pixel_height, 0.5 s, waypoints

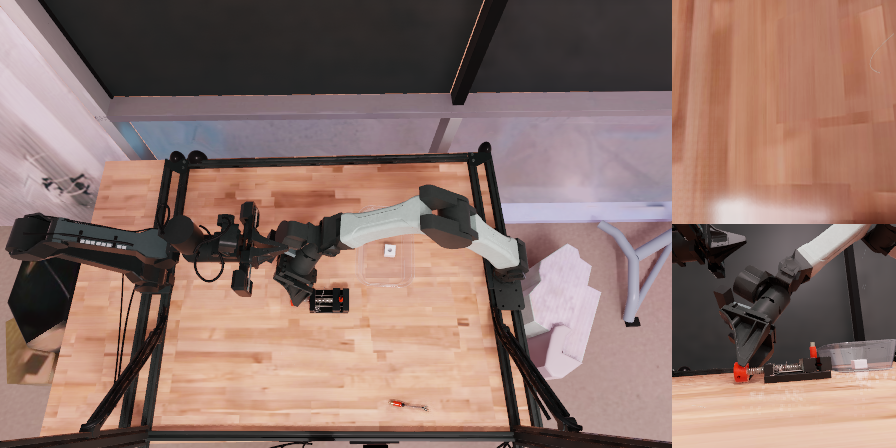R -96 1041 250, -52 71 -48, 0 56 83, 39. Camera 1067, 0 92 40, 100 0 0

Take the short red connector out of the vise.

R321285080517521529502
